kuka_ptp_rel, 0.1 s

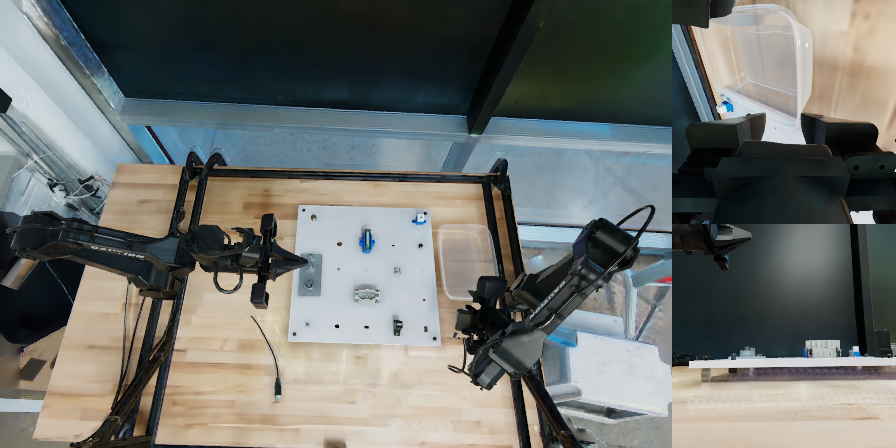R joints 49 83 43 -78 34 59, 145 21 99, 14 -66 -74, 7 75 -65, 35. Camera 476 244 1018, 0 -42 -91, -100 -2 1

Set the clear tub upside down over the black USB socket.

PTP_REL {A1 0.96, A2 0.10, A3 -0.40, A4 -0.30, A5 0.01, A6 0.26}
GRIP(35.0)
